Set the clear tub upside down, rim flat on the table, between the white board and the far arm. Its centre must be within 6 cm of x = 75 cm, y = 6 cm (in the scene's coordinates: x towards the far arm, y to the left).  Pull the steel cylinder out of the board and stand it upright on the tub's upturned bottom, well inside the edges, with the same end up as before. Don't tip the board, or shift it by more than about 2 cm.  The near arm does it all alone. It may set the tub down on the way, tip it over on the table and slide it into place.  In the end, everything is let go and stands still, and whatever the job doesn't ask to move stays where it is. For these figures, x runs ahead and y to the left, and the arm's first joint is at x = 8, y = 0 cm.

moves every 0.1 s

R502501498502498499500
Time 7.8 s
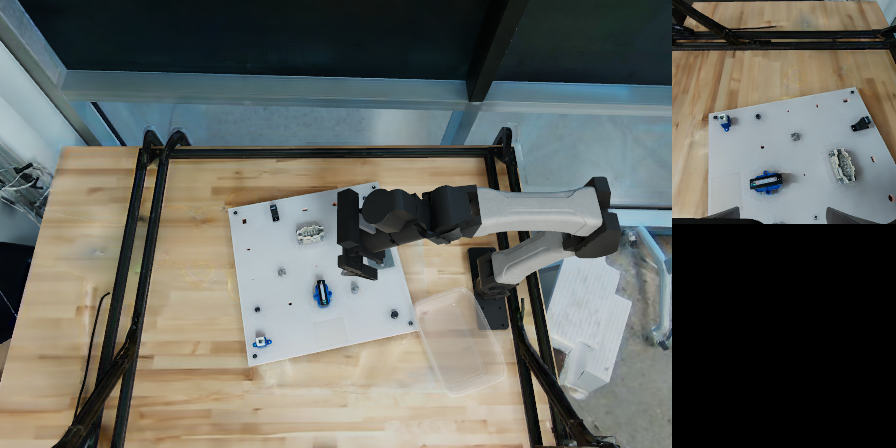C566 R506713332426567499499500600074

R505502496504496497500
R512504490509489494500
R519507484514483490500
R528513480519477485493
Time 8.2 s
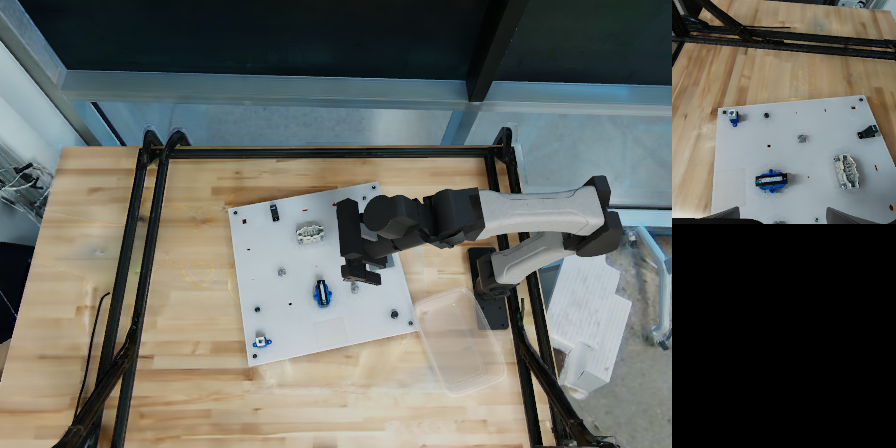C566 R507712328427568495488494599071

R535519482522475481493
R538523485524473479500
R539527487525472478500
R538529488525471477493
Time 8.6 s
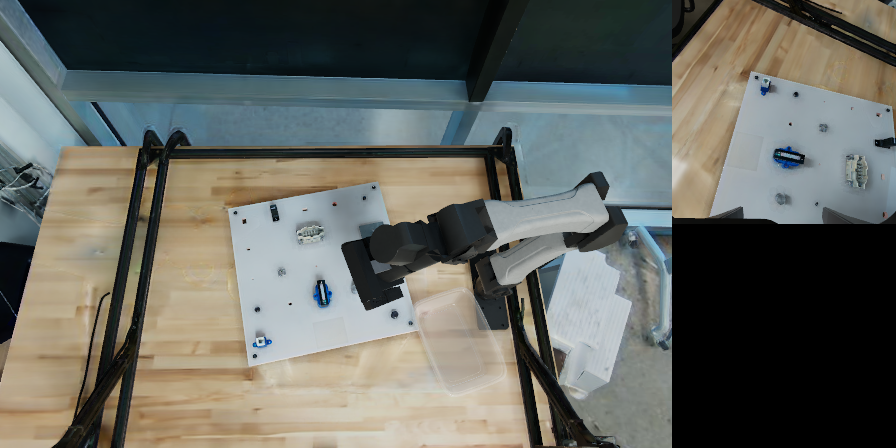C566 R515714320438577489459479589064

R538531488525470476494
R537531489525470476500
R538530489524469477500
R537529490523469478493
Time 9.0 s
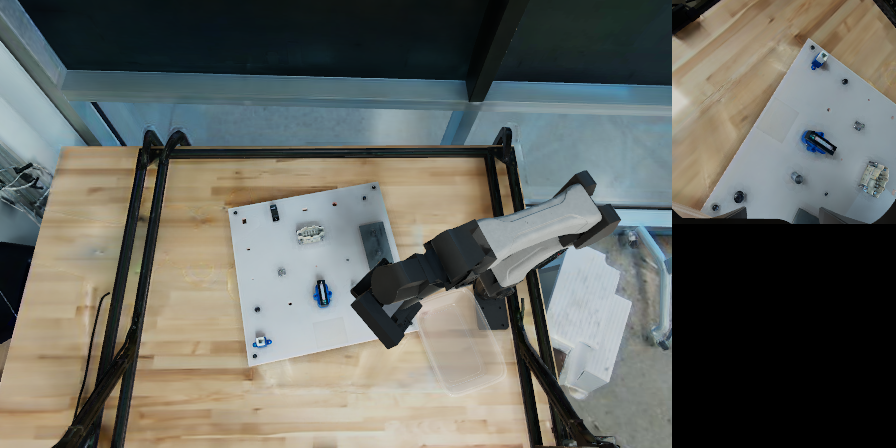C566 R523720312455589488430474567059

R536527491522468478493
R535528492521468478500
R535528492520467478500
R535528491518467477494
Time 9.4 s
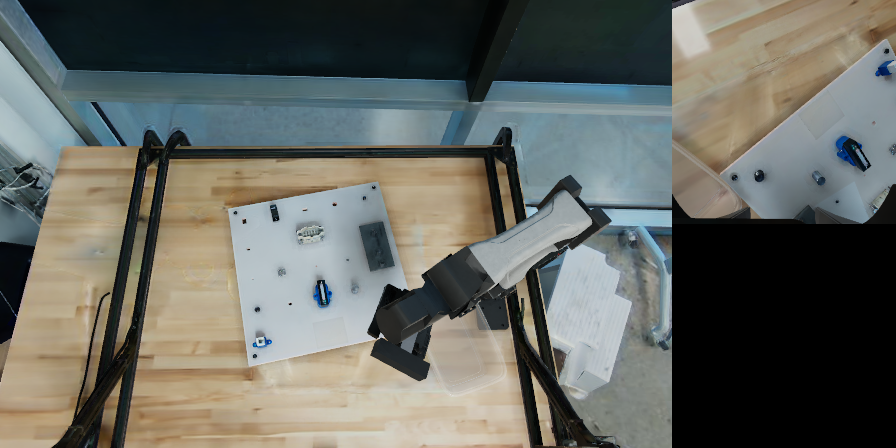C566 R529725307471595490411477541055

R535529490517466476494
R536531490515467475500
R536531490513467475500
R536531491511469475495
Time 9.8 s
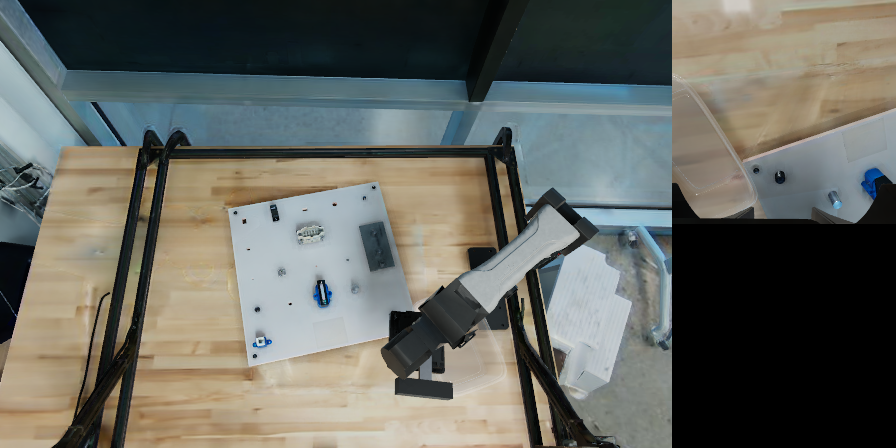C566 R536732301491600497400491504048

R536532492511470475495
R535534494511471474500
R535534495510473474500
R531528499509478477500
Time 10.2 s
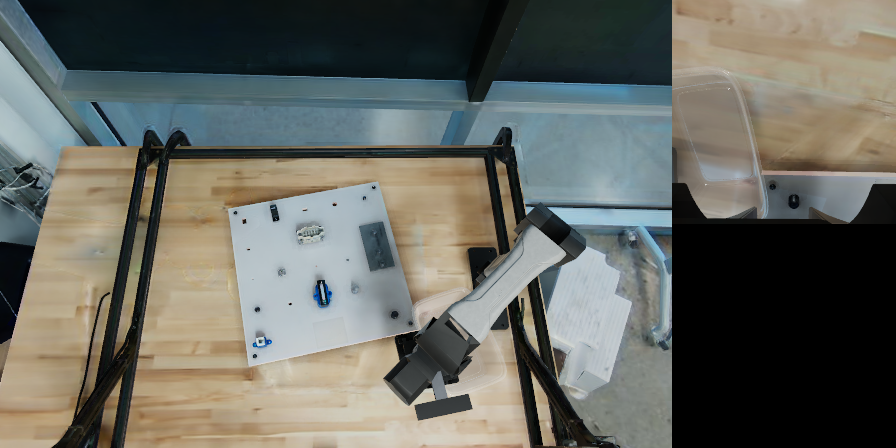C566 R541738296506600502402506480044

R528522502507483481500
R523515505506489485500
R520512508506493488500
R518511509506495489500
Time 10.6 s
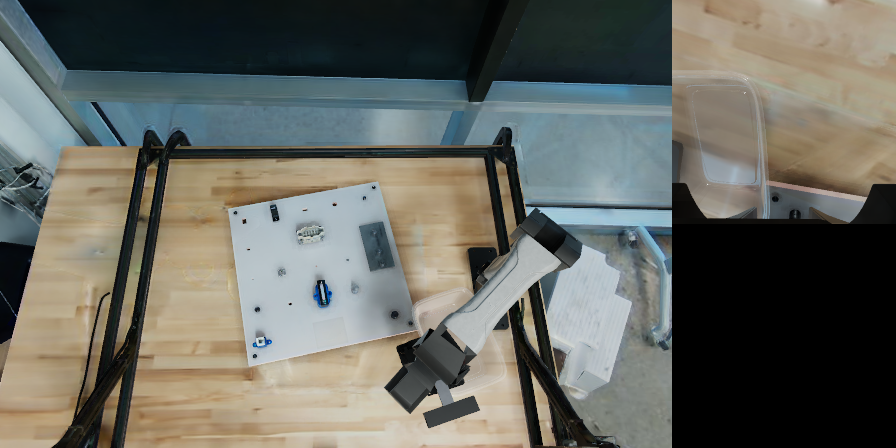C566 R543741293513599503406513468044

R518511510506496490500
R518510510507497490500
R517510510507497491500
R514508508506498492500
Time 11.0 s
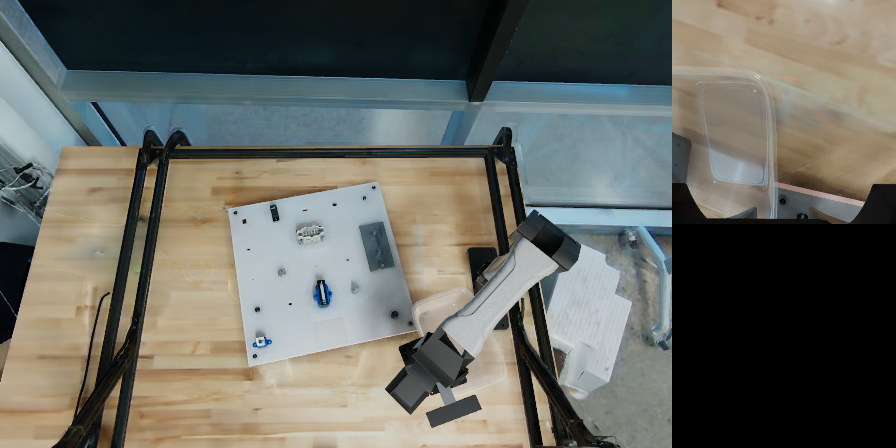C566 R545743294517598506407518467044

R509505506504499495500
R505501503
hold
hold
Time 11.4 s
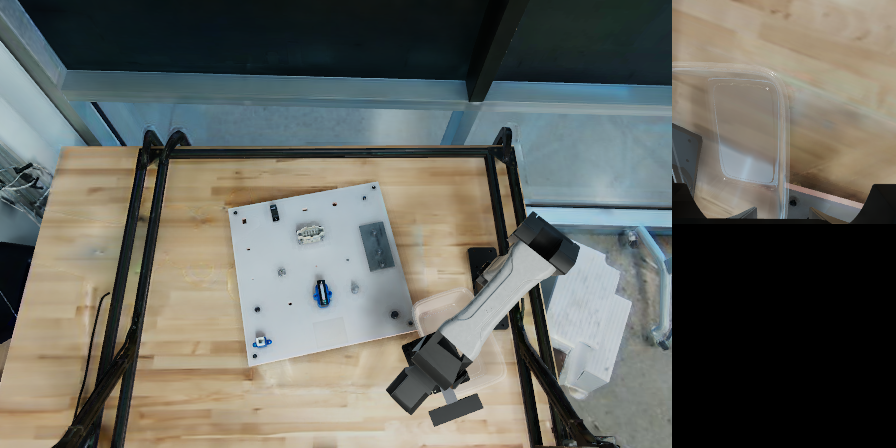C566 R547744296522597510409524467044

hold
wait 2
R501506499500500500500
R503512498500501499500
R505524498501501497500
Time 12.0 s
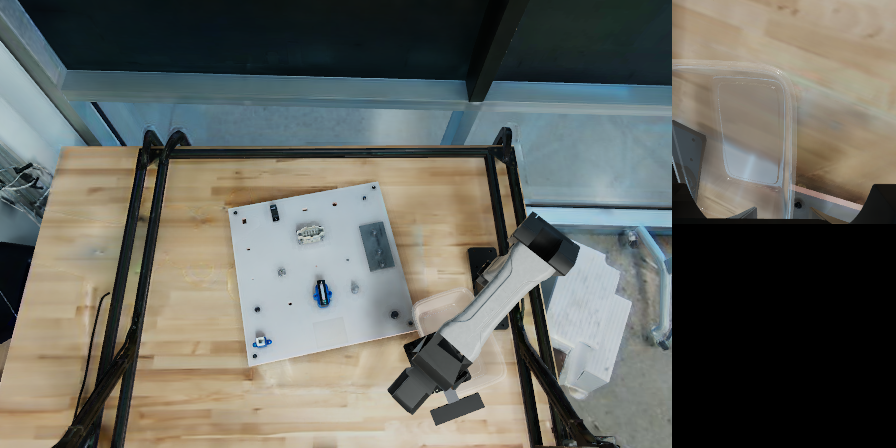C566 R549745297524596513410527467044

R504532495500501496500
R501535493499501497488
R497533490497501498488
R495527489496501500500
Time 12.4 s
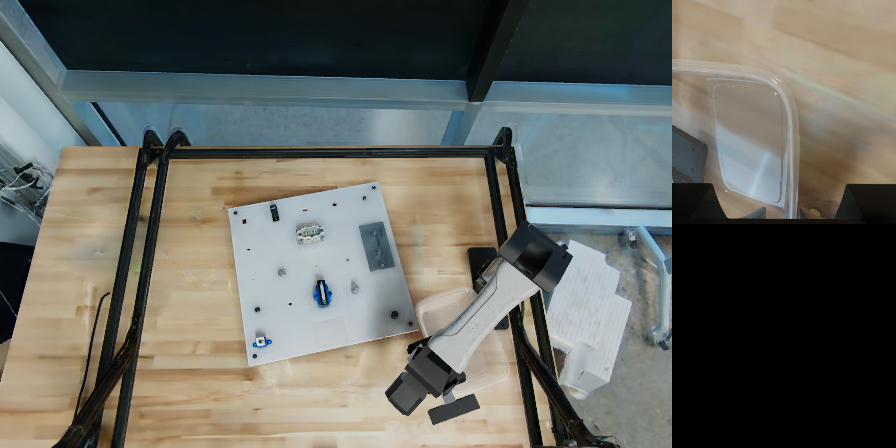C566 R553755298532593517412536469031

R494523490496501501500
R492515490496501502490
R492509491495501503492
R491506491495501504500
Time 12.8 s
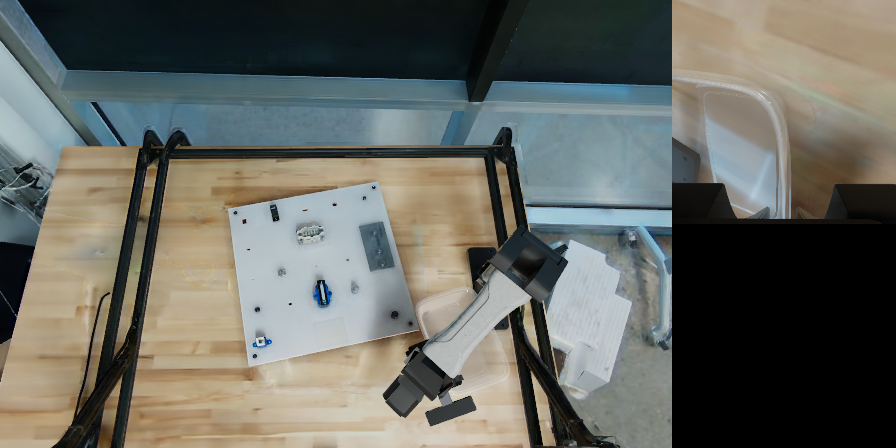C566 R553759298534593516412537469024

R492504492496501504500
R492503493496501503500
R492503493496501503500
R493502494497501503500
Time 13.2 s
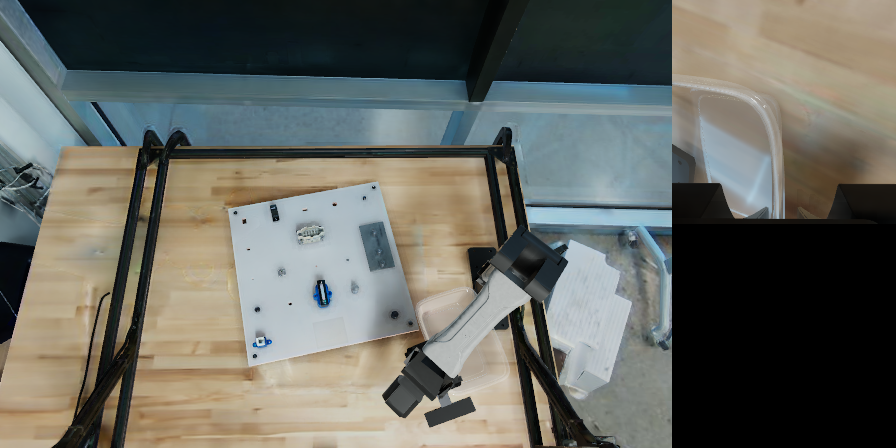C566 R552759297533593515412536469024

R494501495498500502500
R496500497499500502476
R497500499499500501476
R498499499499500501490
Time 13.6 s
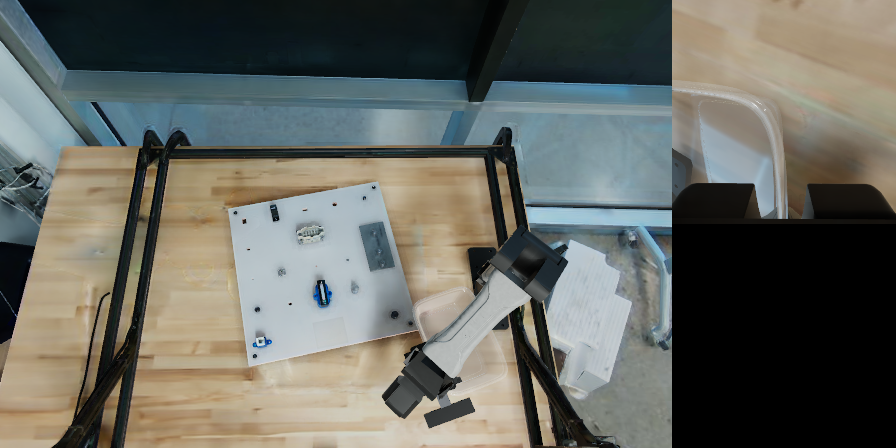C566 R552760296532594514412535468005

R498500499500500501495
R498500499500500501495
R498500499499500501495
R498500499
R498500499
R498491499
R498482499
R495462499499500503495
R493444499498500505495
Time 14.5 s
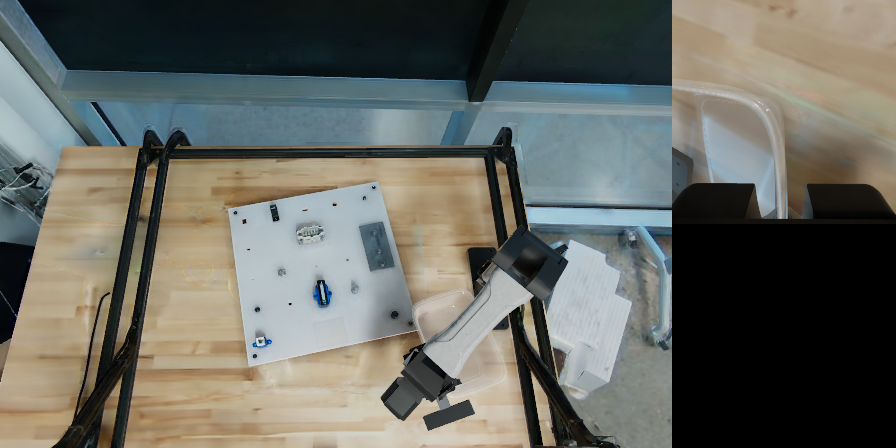C566 R551756294531594512411533468005

R493442502498499506495
R494449506499499506495
R501469513503499503496
R507483518507499499496
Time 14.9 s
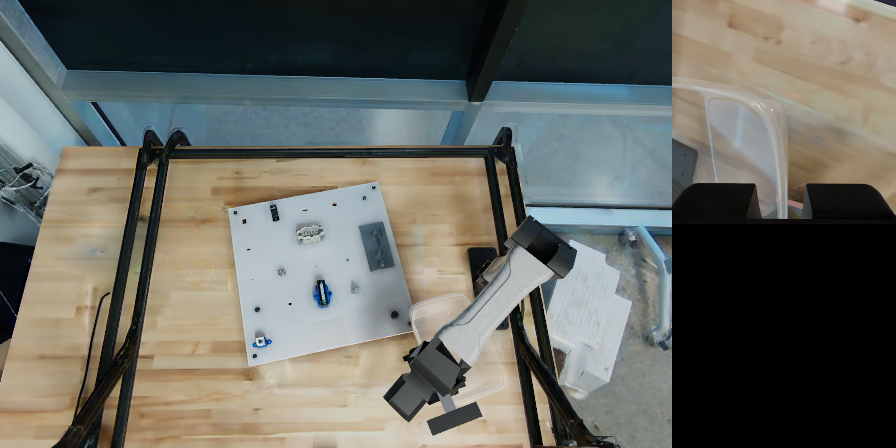C566 R547744291523597505409523466004

R508489519507500498496
R507490517506500498496
R506491515506500498496
R506491515506500498496
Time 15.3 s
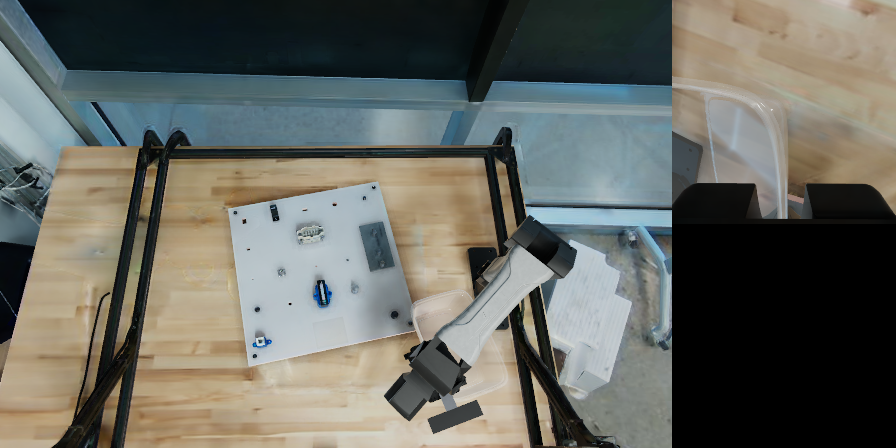C566 R548743292524597507409525466004

R505491513505500499496
R504492509
R502494505
R500497502
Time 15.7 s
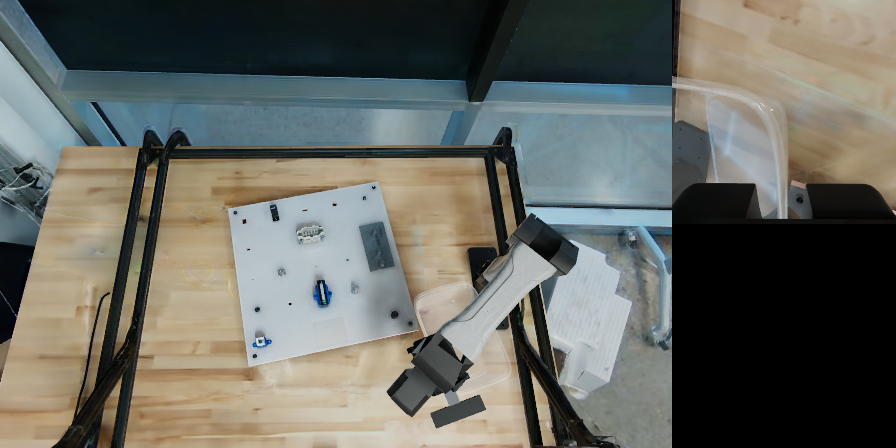C566 R549741295525596511410527467004

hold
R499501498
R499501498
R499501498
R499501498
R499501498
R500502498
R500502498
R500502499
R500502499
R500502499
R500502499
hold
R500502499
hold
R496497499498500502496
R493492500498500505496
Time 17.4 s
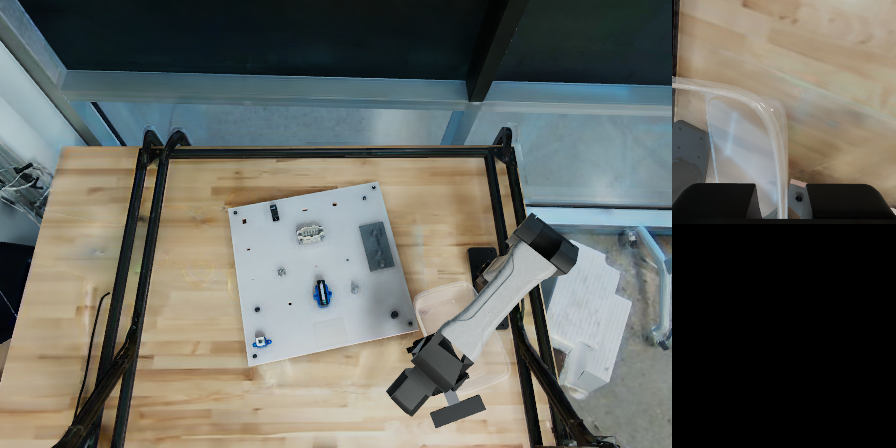C566 R548741295524596511409527467004

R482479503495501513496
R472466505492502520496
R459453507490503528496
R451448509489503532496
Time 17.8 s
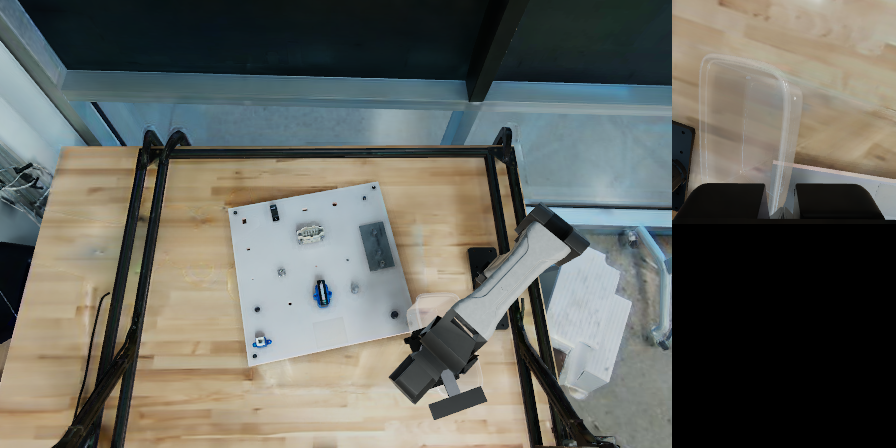C566 R542732297507600502405508469000

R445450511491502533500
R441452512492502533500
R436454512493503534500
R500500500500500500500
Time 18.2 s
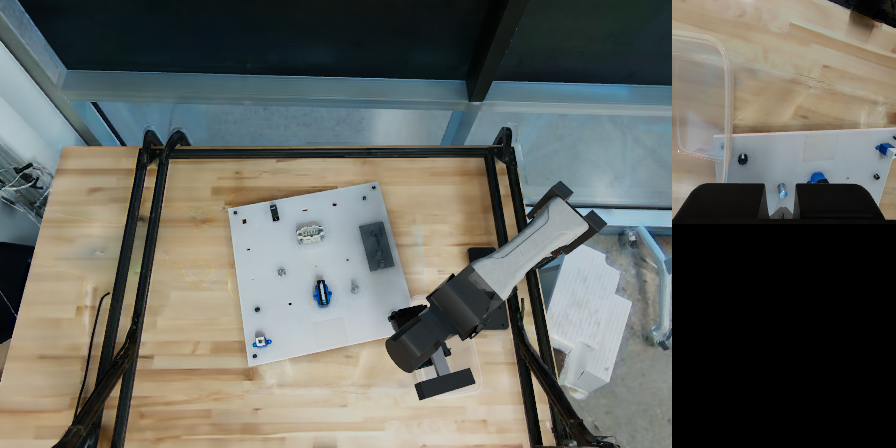C566 R527719301478597494406477474000

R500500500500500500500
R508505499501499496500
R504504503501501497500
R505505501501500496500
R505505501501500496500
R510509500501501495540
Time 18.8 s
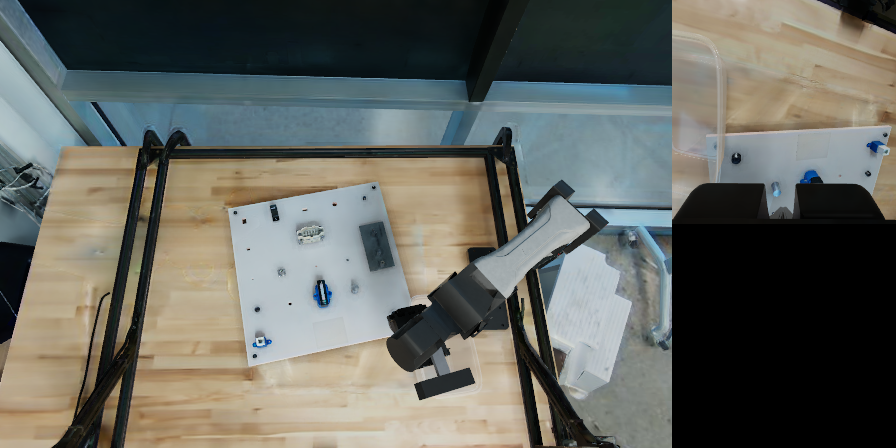C566 R527719300477597493407476473000

R515513499502502495540
R527524496503505492534
R538532493503508490513
R543535491503510490500
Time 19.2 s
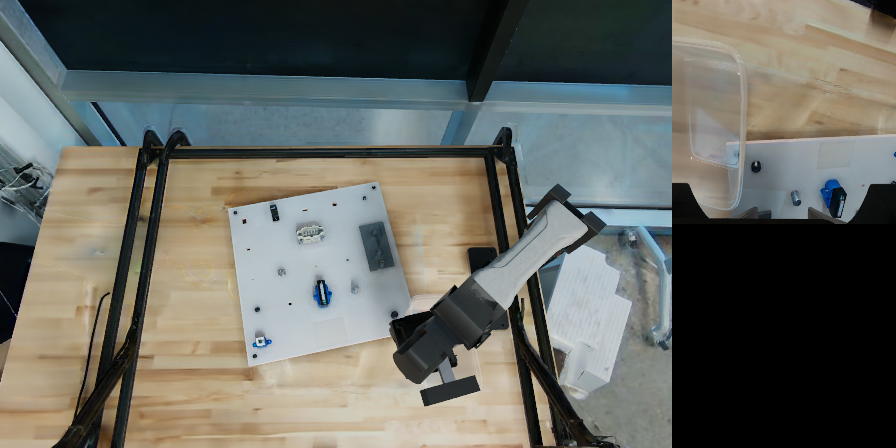C566 R534726299485599498404485474043

R543533491502512492500
R533525492500512495500
R524518492498510497500
R512508493497508500500
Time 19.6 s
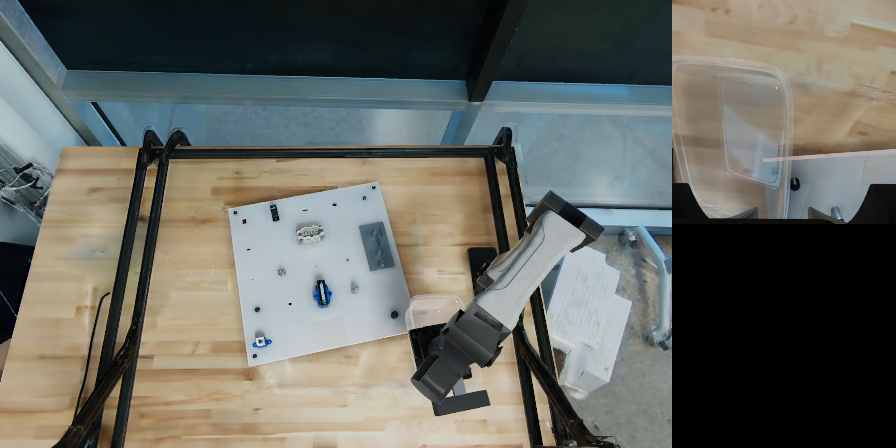C566 R544734298492600504402493482043

R506504494496505501500
R504501495496503501500
R504501496497502501500
R504501497497502500500
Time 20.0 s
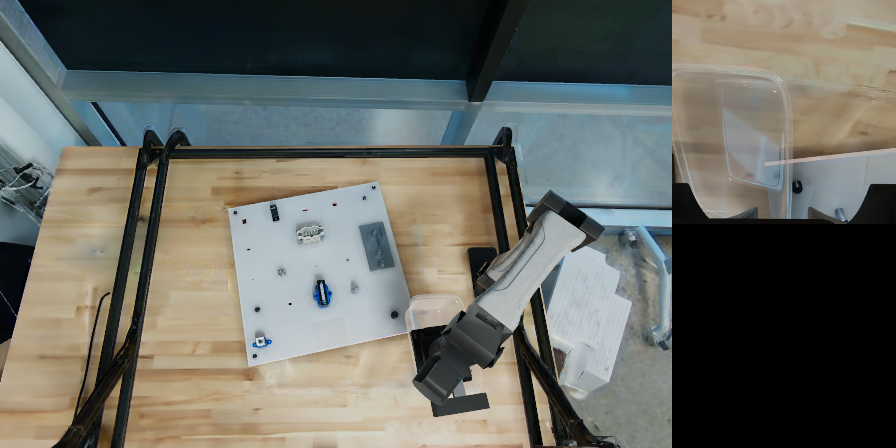C566 R545734297492600503402492485043

R504502497
R503501498
R502501498
R502500498
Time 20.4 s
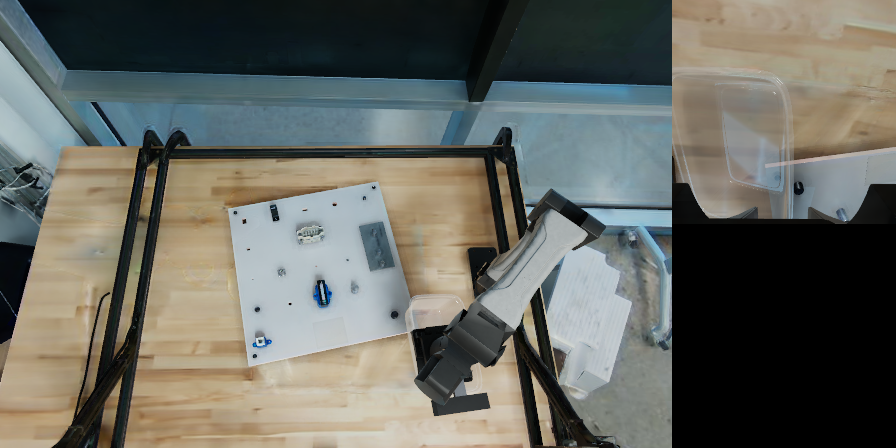C566 R545734297491600502401491486043

R502501498
R501501499
hold
hold
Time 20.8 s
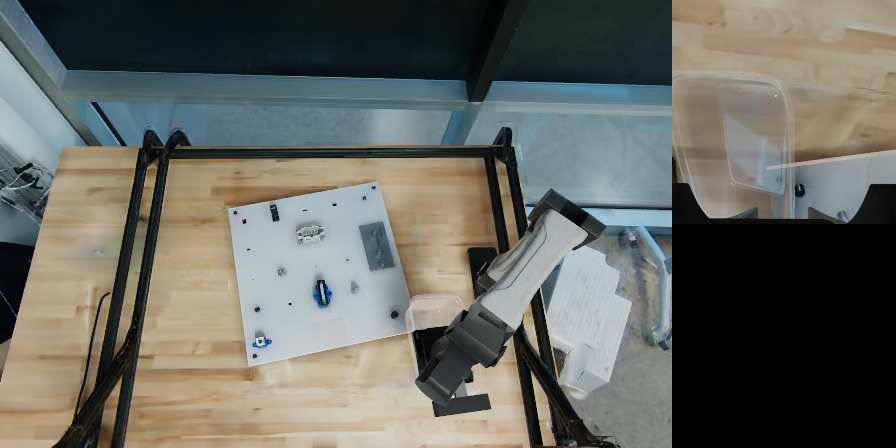C566 R545735296491600501401491486043

hold
R498506500501499499500
R496511500
R494522499502499498500
R490529499502499497500
R489533498502498496490
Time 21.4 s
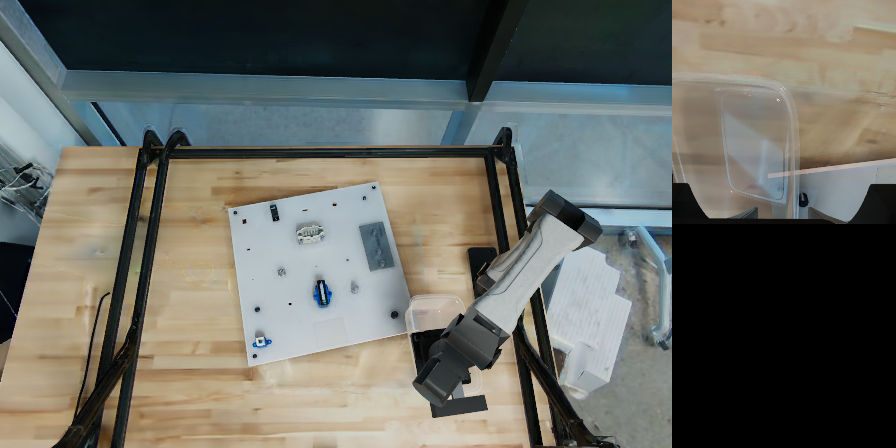C566 R545740296493600502401493486038

R487533497501498495490
R488527497501498496500
R489523497500498497500
R492516498500498498490
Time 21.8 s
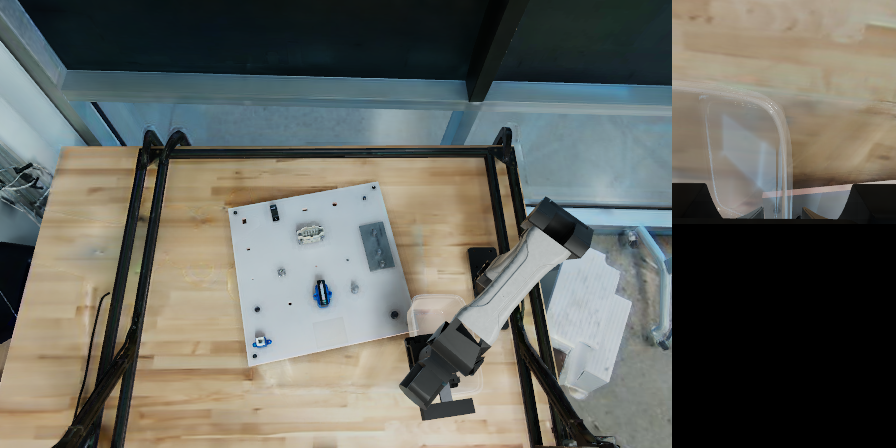C566 R543747295496600502401497485029

R494511500501499498491
R494507501
R495506502
R495505502
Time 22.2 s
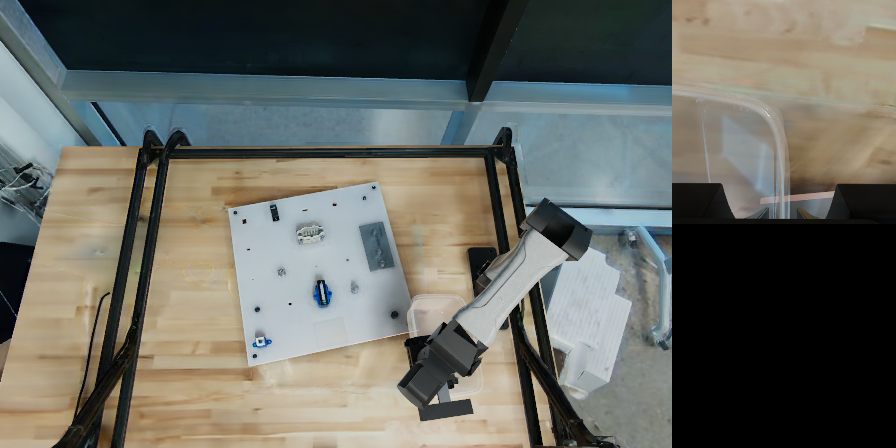C566 R543748295497600501401497485023

R496505502
R496504502
R497501500
R498499500500499501476
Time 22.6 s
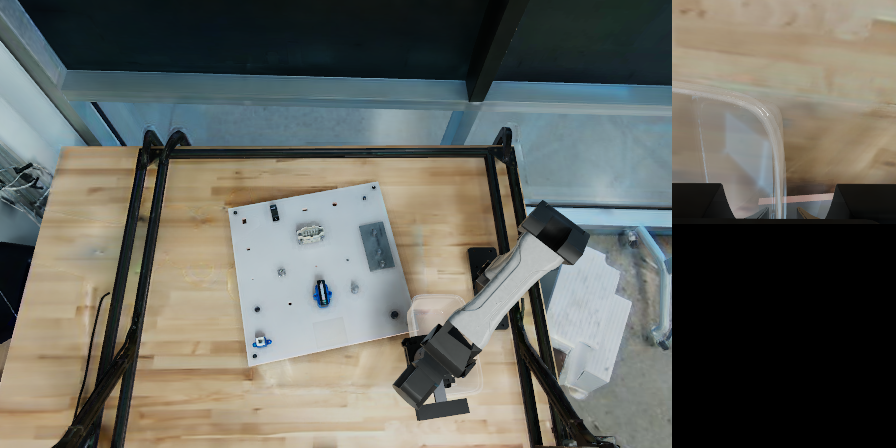C566 R542750296498600503401499485017

R498499499500499501476
R499499499500500501490
R498499499500500501496
R498499499500500501496
R498498499
R498499499
R498499499
R498490499
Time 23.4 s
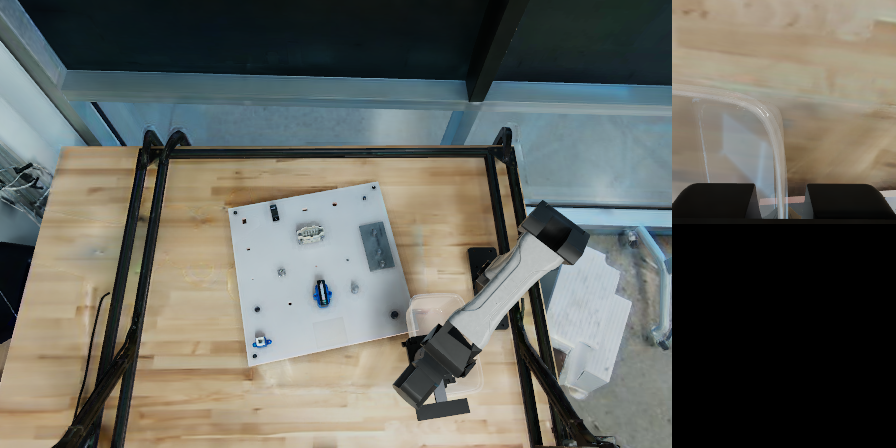C566 R543750296499600503401499485005

R498482499
R497464500500500499496
R500451504502500497496
R503453510504500494496
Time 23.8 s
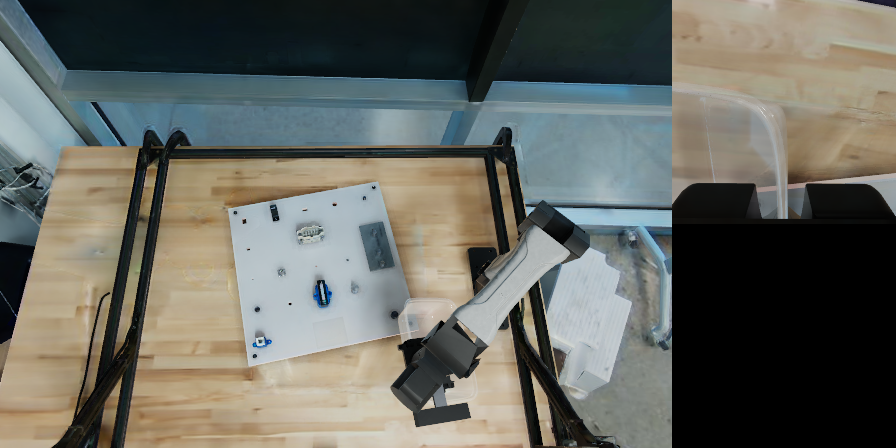C566 R537738291493600497402493484004

R508464515506500491496
R514485519508500489496
R518497519508500489496
R518501515507500491496
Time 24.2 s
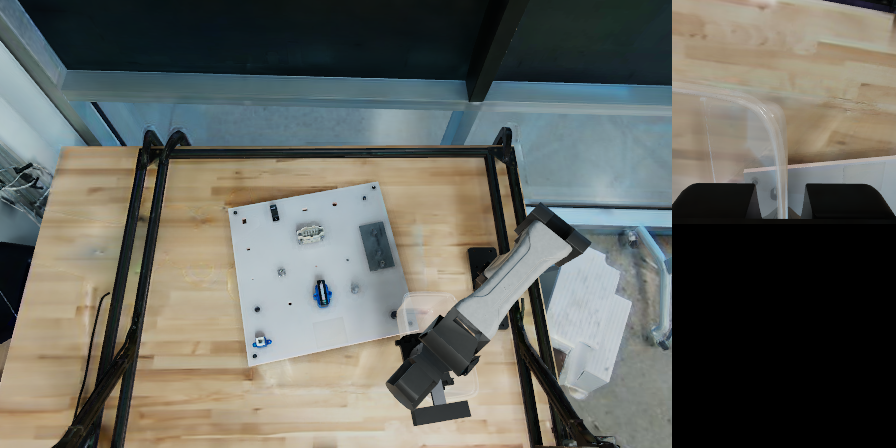C566 R536732293495600499401495484004

R515500512505500493496
R513500510504501494496
R512500509504501494496
R511500507503501495496
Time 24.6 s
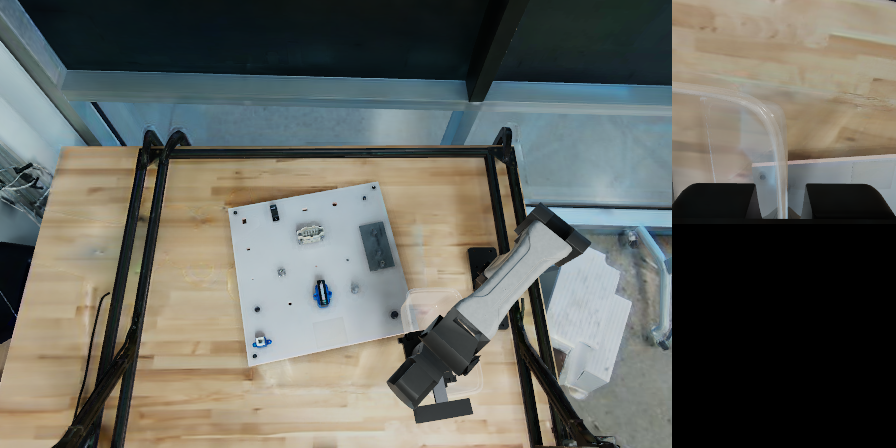C566 R538732294499600502401499484004

R508500505502501496496
R504500502
hold
hold
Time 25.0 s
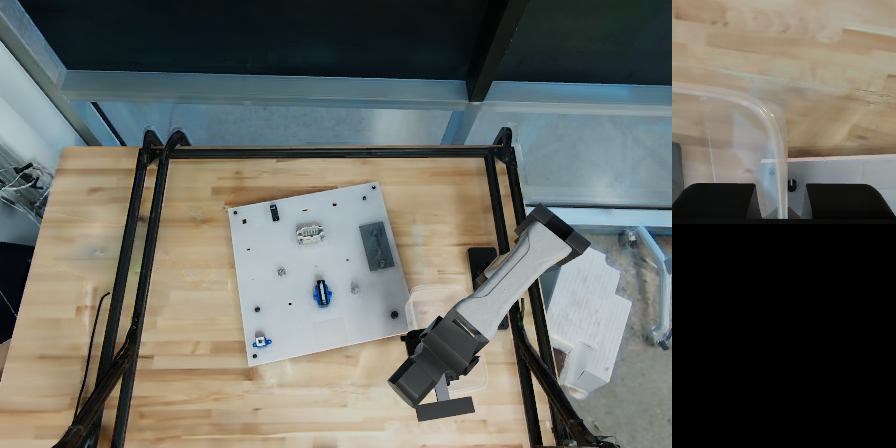C566 R540732295502600504401503484004

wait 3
R493495501499501503496
R488491502499501506496
R474480505498501512496
R462470509498500518496
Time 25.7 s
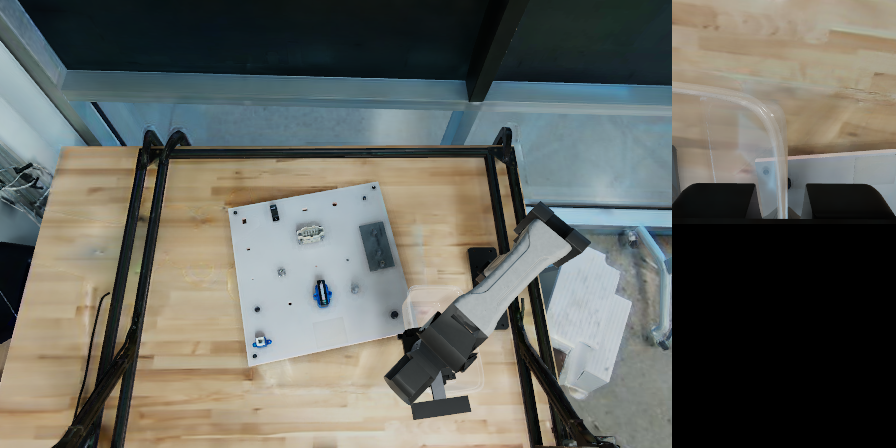C566 R537729295499600501401499486004

R447461513497500525496
R438455517498499530496
R430452517498498534496
R426448516498498538496
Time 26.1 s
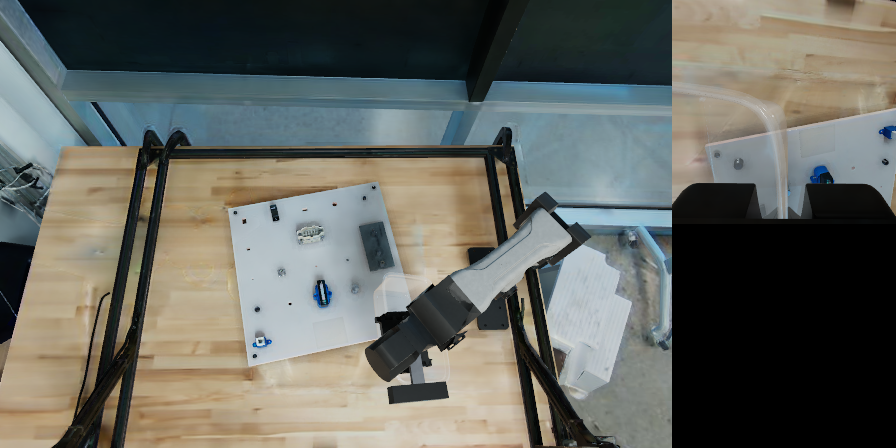C566 R521720300478598498403478490004

R424445515498498540496
R424443514498498541496
R423441514498499542496
R422440514497499543496
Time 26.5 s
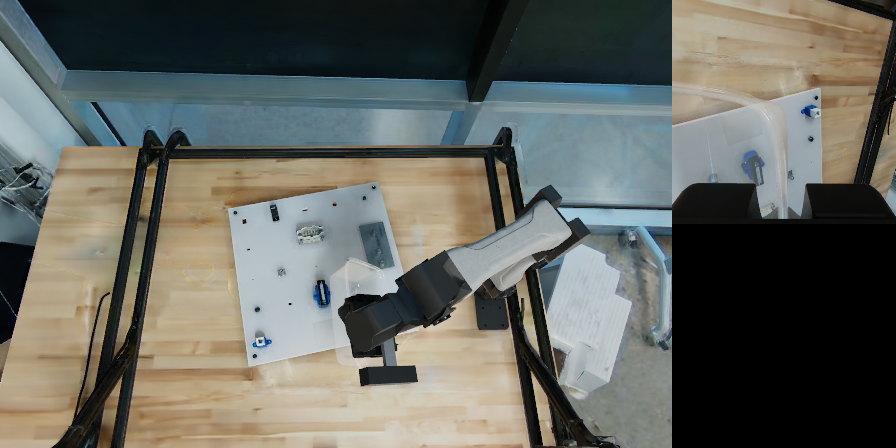C566 R503711304454588496412453491004

R424443513498500542496
R427449513498500540496
R431462512499500536496
R433473512500500533496
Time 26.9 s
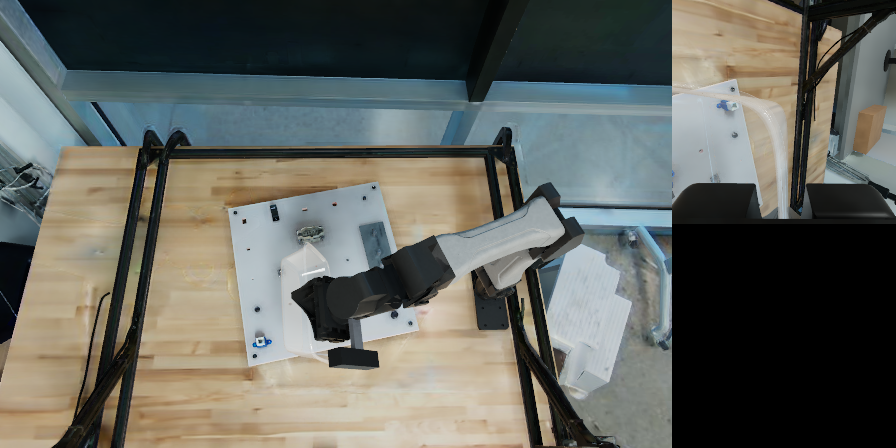C566 R483700309427568493432427494004

R430482512501501530496
R428488510501500528496
R423490509500500528496
R422488510500499529496
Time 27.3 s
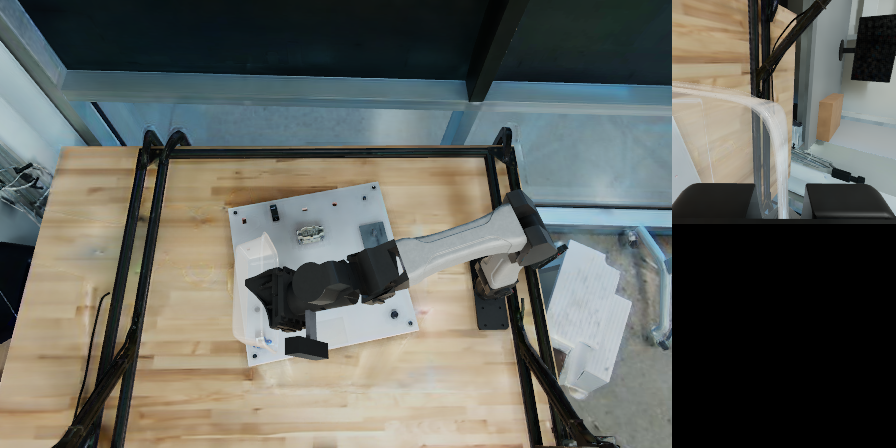C566 R459701315412548496452412497004

R419488508499499530496
R416484507499498532496
R419487505499498533496
R425493503499498533496
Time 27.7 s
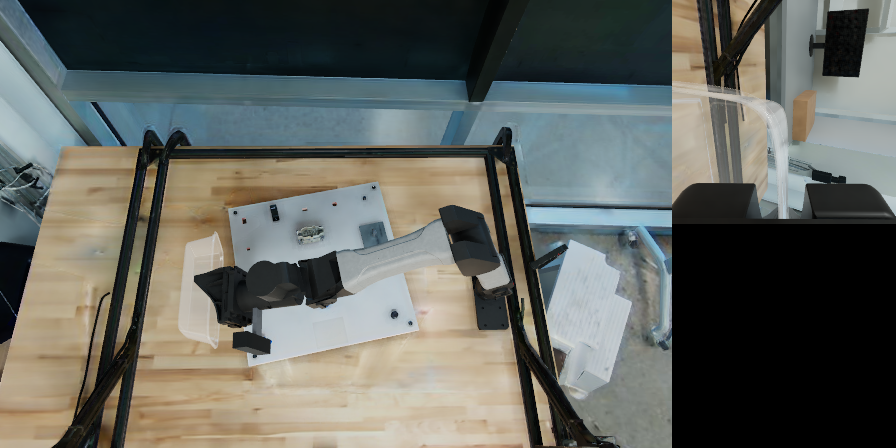C566 R434710319405531496469405498004

R437505501499499530496
R445514499499499527496
R458517498500499524496
R467515498500499522496
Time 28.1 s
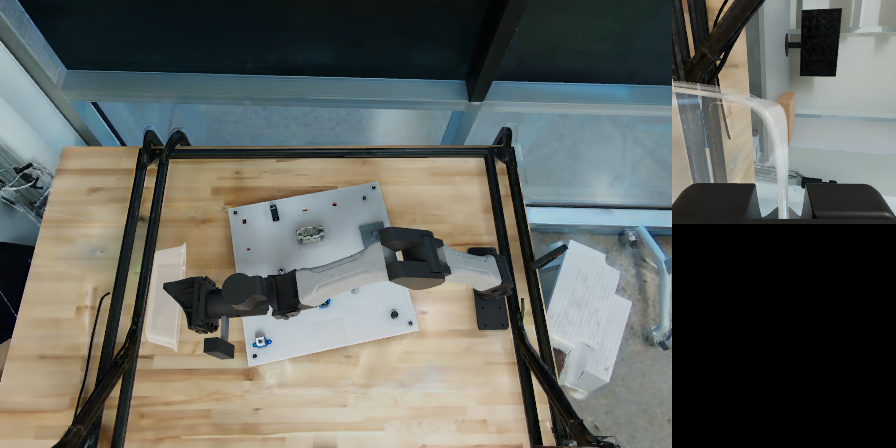C566 R416726320401515495485401499004

R479504499500499519496
R486494500500499517496
R493481500501499514496
R497481501501500511496
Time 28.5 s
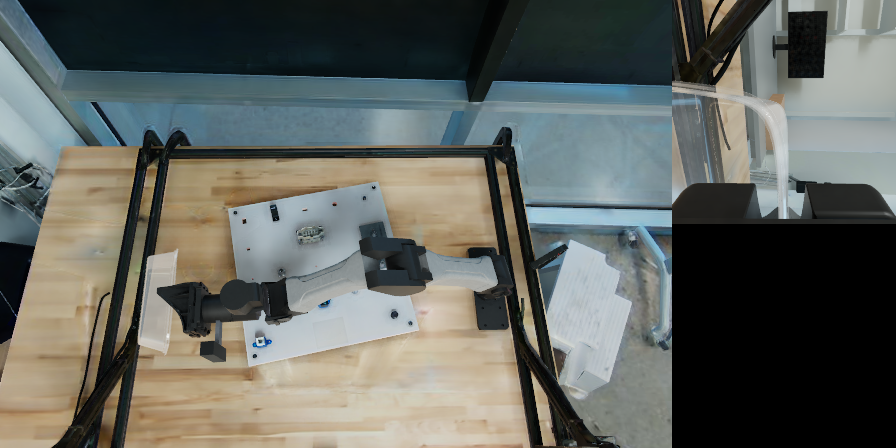C566 R412731319400507495493400500004

R499482501501500509496
R499484500501500508496
R499486500501500507496
R499488500501500506496
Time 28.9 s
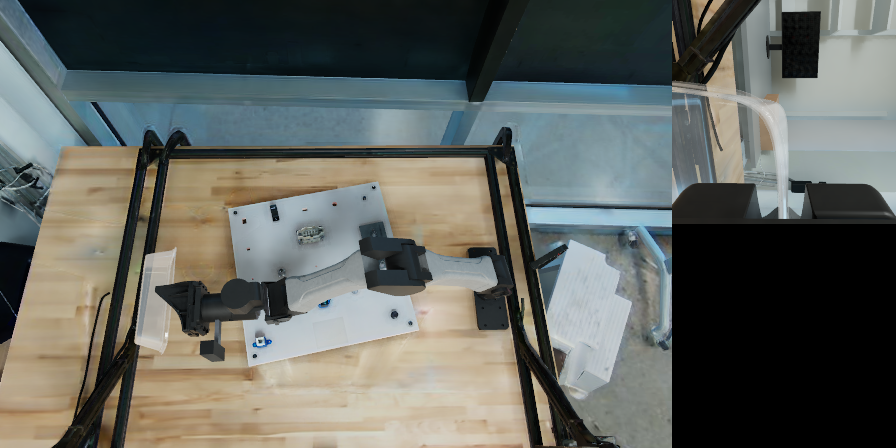C566 R412730320400504494496400500004

R500490500501500505496
R500494500501500503496
hold
hold
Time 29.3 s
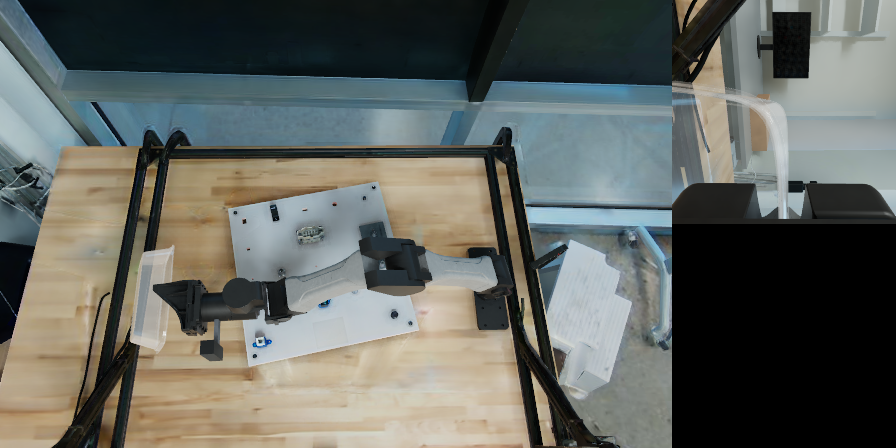C566 R412726319400499494501400499004

R500502500
R500502500
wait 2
R500504500
R500508500
R500509500
R500511500
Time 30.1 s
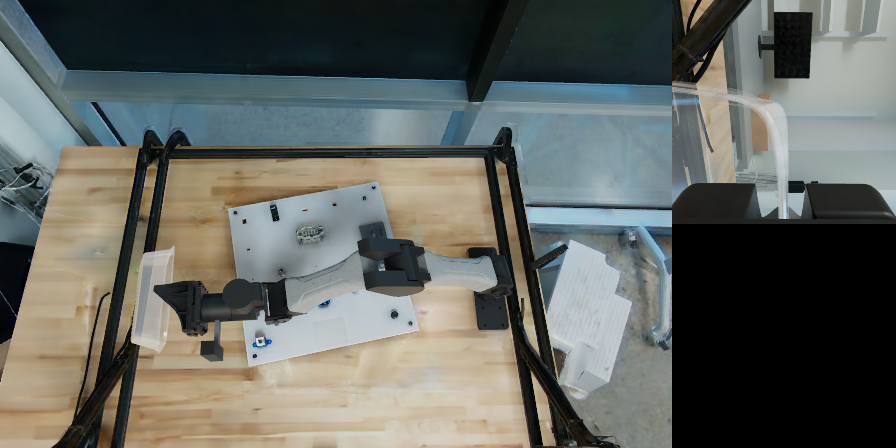C566 R411728319400500494500400499004

R500511500
R501509501
R501509500
R501509501
